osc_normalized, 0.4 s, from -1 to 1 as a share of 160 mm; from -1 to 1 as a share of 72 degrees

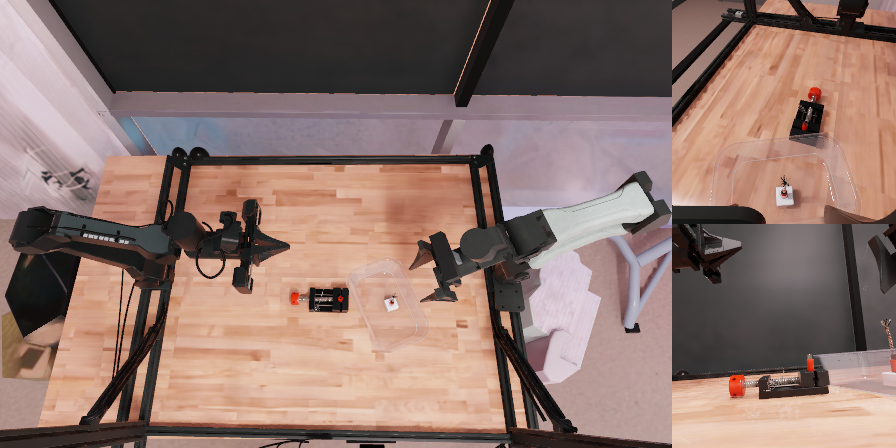R 252 70 174, 80 22 -56, 26 -97 0, 73. Camera 443 323 1084, 0 -40 -92, -100 -1 1

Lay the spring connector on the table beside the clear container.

[-0.095, -0.036, -0.199, -0.002, 0.019, -0.002, -0.97]
